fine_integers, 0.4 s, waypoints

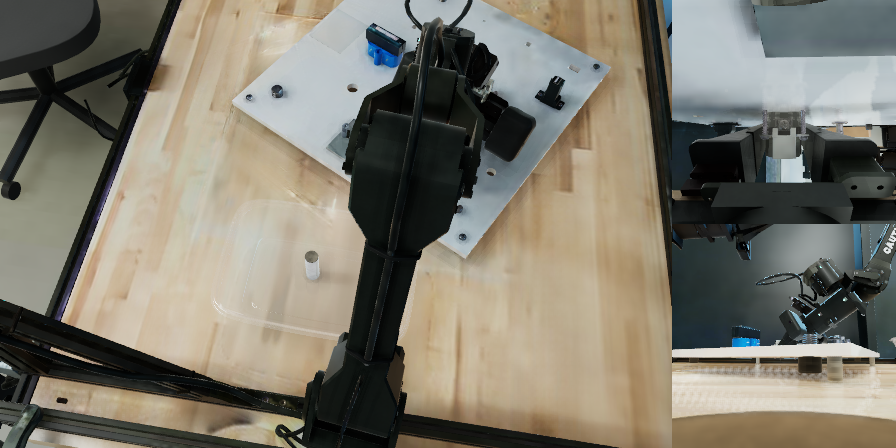R 466 -107 44, 74 -41 -53, 49 87 1, 31. Camera -115 2 709, 47 7 -88, 15 -99 1
46572,-10744,4401,5516,20742,-2960,3081

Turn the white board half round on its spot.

47289,-10802,5808,5185,20421,-2750,0
